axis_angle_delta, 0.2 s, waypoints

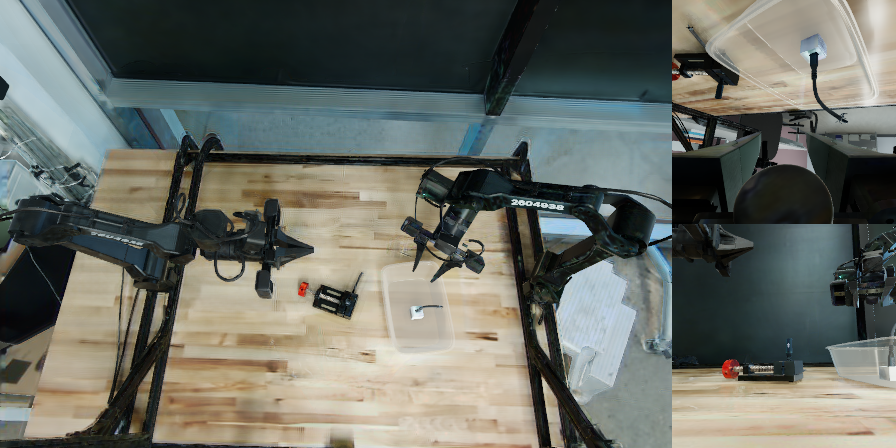R 293 0 148, 43 67 -60, -88 47 -9, 42. Camera 471 300 1057, 2 -41 -91, -100 -3 -1

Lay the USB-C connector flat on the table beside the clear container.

position: -0.8 0.3 -1.8; rotation: -0.36 0.33 0.87 9.8; gripper: 3.6
